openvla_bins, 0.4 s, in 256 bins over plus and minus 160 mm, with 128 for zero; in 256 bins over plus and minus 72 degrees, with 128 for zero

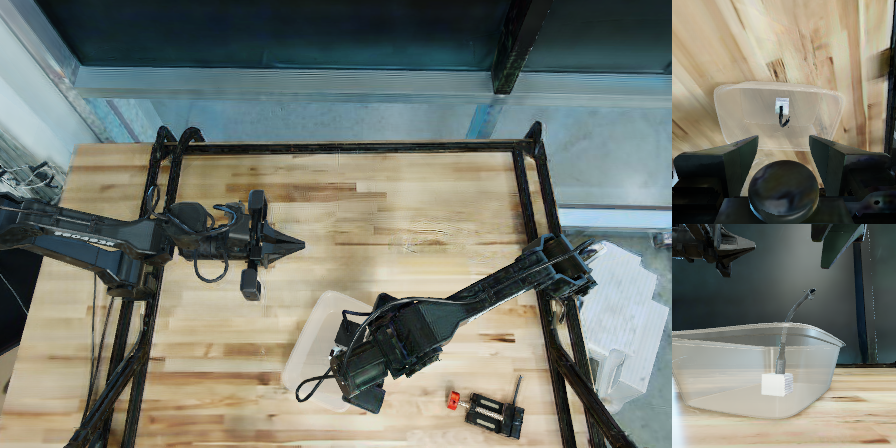R 52 232 847, -26 31 91, -35 85 -39, 55. Camera 1032, -2 -42 -91

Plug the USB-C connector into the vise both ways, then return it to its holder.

131 128 126 128 128 128 176
